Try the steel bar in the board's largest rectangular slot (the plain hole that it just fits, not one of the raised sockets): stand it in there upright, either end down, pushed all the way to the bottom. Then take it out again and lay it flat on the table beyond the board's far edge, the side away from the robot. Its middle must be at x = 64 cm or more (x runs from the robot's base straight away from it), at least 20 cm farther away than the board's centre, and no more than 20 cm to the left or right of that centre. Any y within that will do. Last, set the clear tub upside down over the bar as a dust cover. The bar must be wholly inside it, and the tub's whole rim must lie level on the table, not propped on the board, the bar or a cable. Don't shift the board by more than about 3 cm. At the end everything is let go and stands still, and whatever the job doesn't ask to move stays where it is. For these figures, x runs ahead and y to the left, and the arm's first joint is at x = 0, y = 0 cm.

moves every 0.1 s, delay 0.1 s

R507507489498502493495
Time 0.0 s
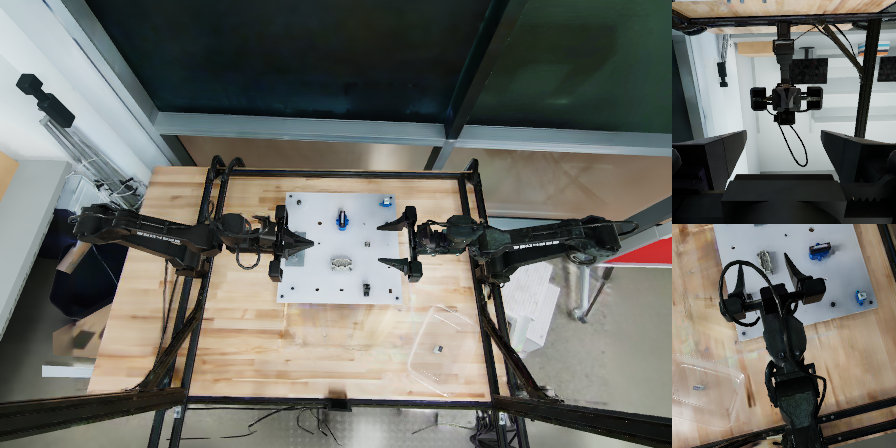C565 R526689322400507502497496400080

R514514477496505487495
R512513482497505488500
R513512483496505489494
R516515478495505486495
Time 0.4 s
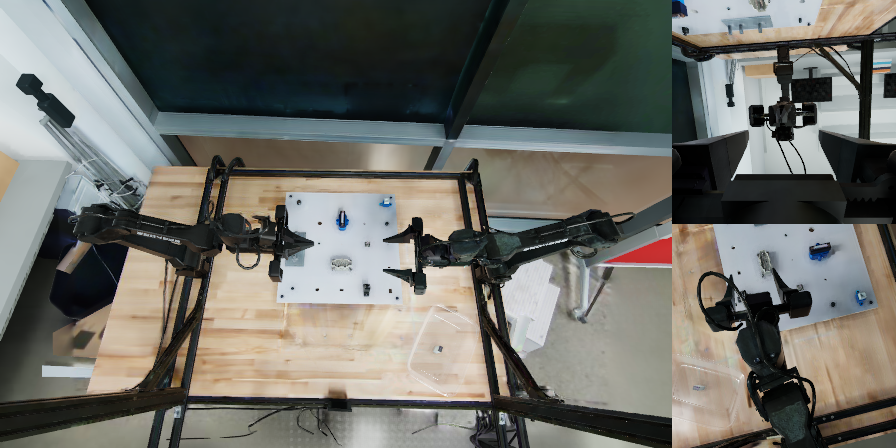C565 R531693314403522506492493401074

R513513483497504489500
R512511483497505489495
R515514477496505486495
R513511482497504489500
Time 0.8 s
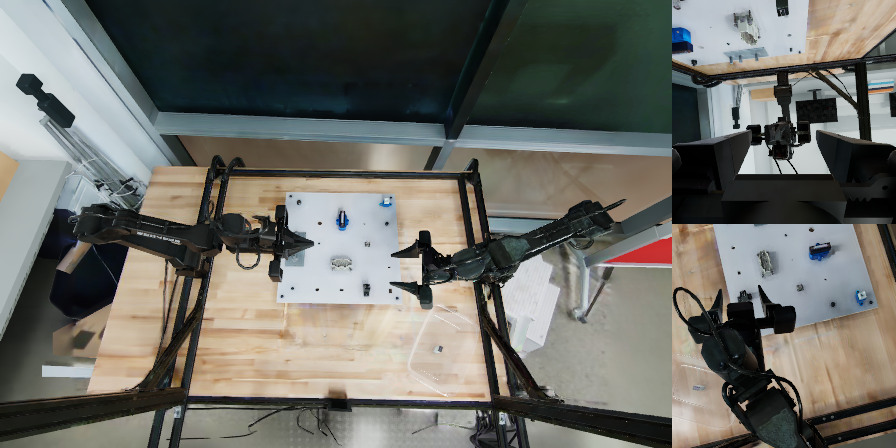C565 R537699305409540511483490402067

R513512483497504489494
R515515477497505486494
R513513481497505488500
R513512482497505489495
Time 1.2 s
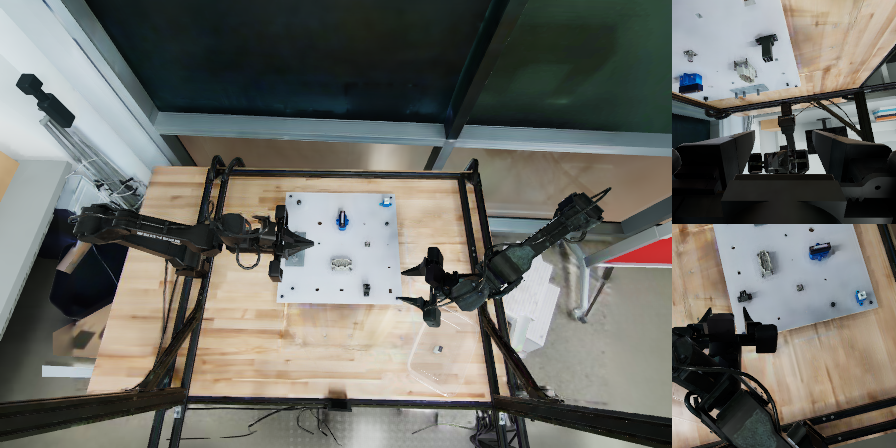C565 R542704297418555514476488404062

R515514477497505486495
R513512481497504489500
R513512481497504489494
R516515476497504486495
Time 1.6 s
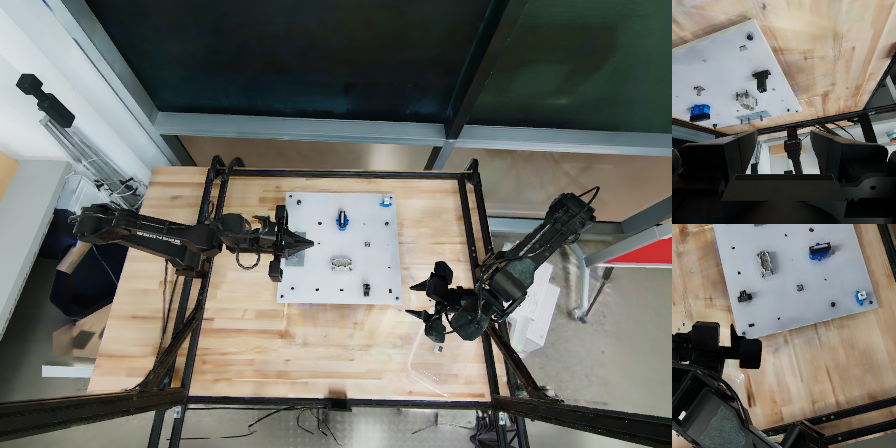C565 R546708289428567516469489405055

R513511480497504488500
R513512481497504488494
R516515477497504486494
R514512480497504489500
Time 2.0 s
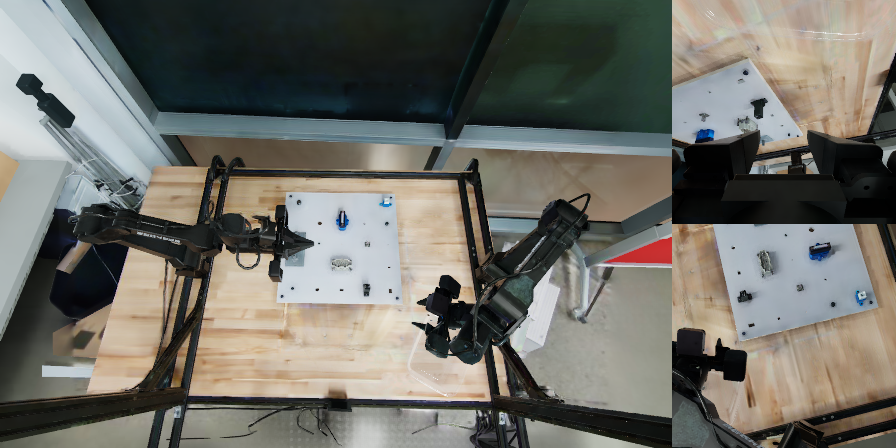C565 R553714280444581516461492408048

R515514482497504489495
R518517479497504488495
R519517478497504488500
R519519481498503491500
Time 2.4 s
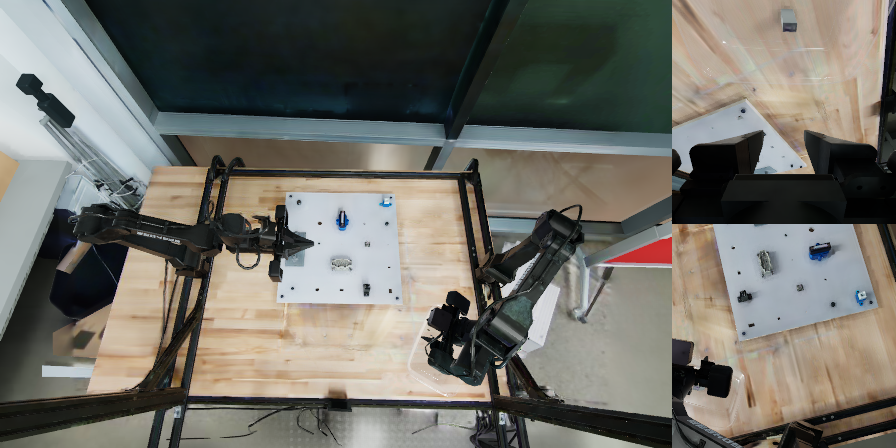C565 R558719273456588516456494410043

R521522483499502493500
R522524484499502493500
R514516489499502495500
R511514493
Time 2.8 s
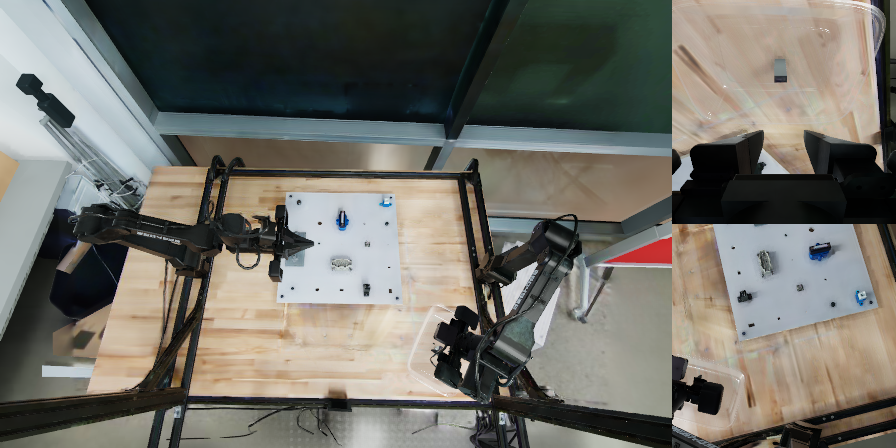C565 R566727266466593515452497412043

R511514495
R512514496
R509511498
R507509498
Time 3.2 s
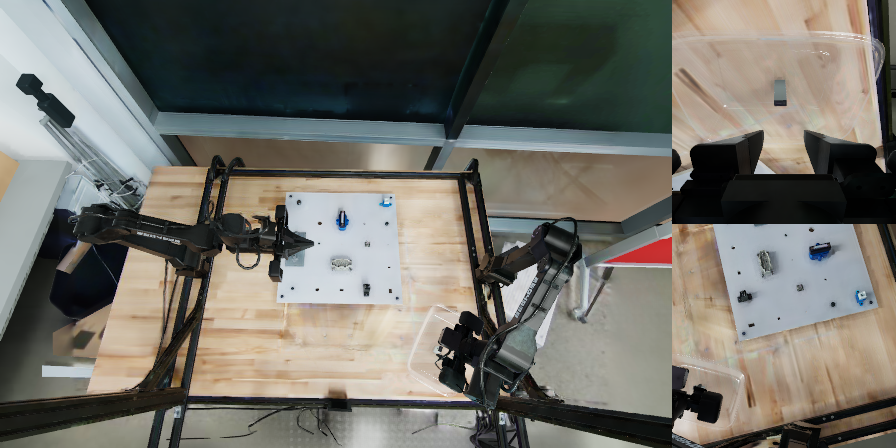C565 R571732264466593515452497412043

R505507498
R504506499
R504505500
R504505500
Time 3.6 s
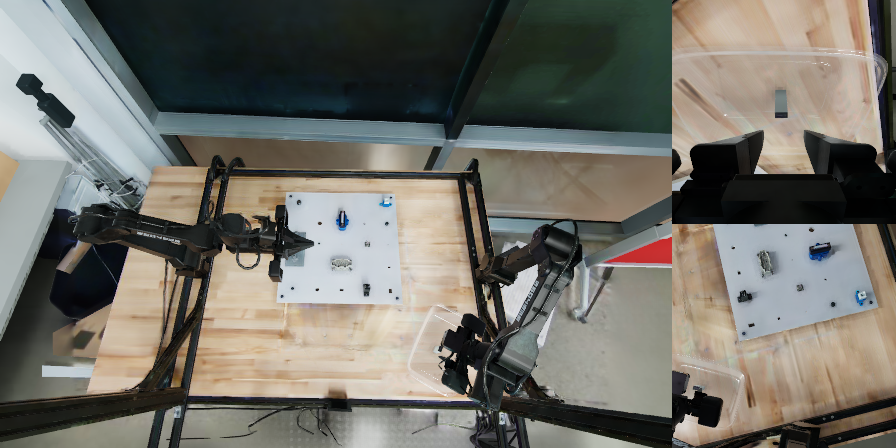C565 R572734263466593515452497412043

R504505499
R503505499
R502504499
hold
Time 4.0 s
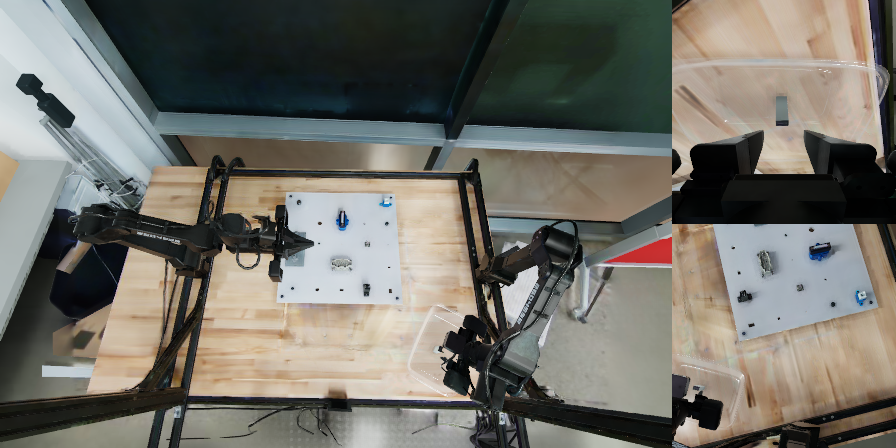C565 R574736262466593515452497412043

hold
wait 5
R497506501500500500495
R496511502500500500495
R496513502
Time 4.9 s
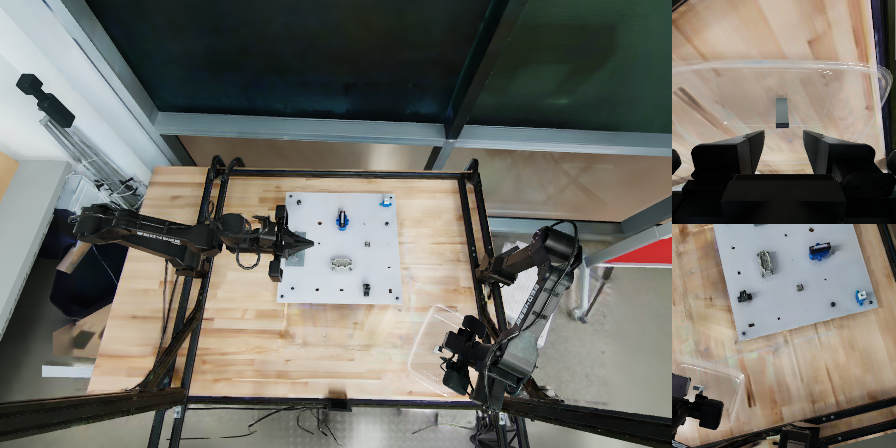C565 R573738263466593516452497413039

R497511502
R498506501
R498504501500500500494
R499505500500500500494
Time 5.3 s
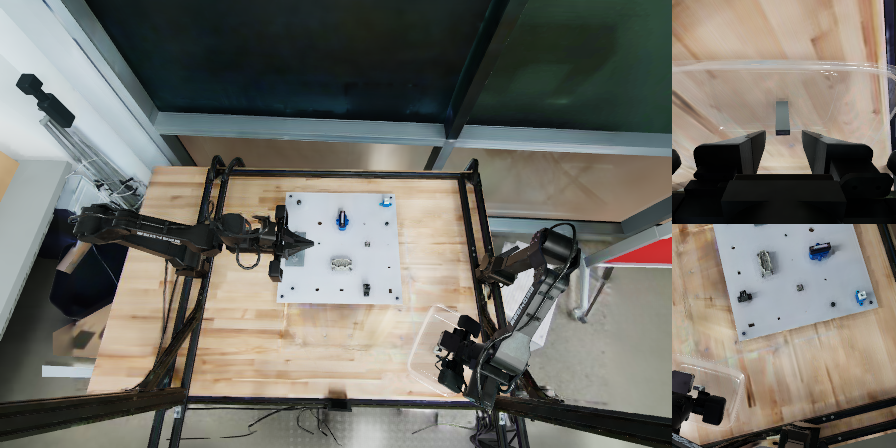C565 R572741264466593515452497413038

R499506500
R499506500
R499504500
R499504500500500500495
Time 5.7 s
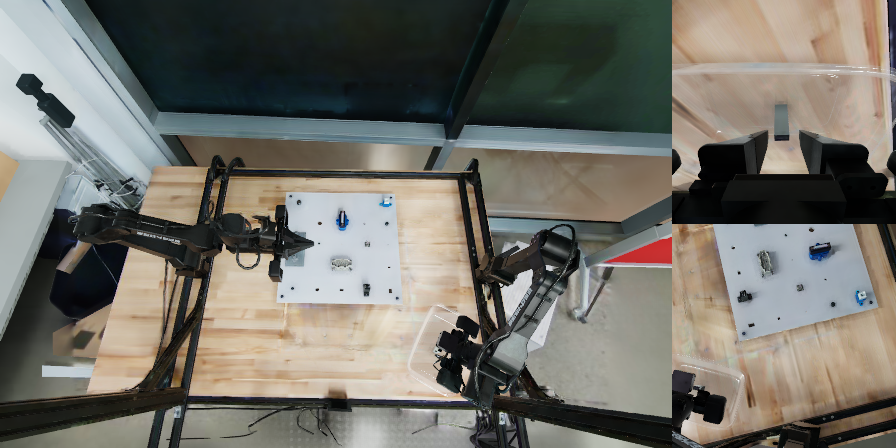C565 R572743263466593515452497412033

R500505500500499499495
R500503500500500499469
R501501500500500500471
R501500500500500500483
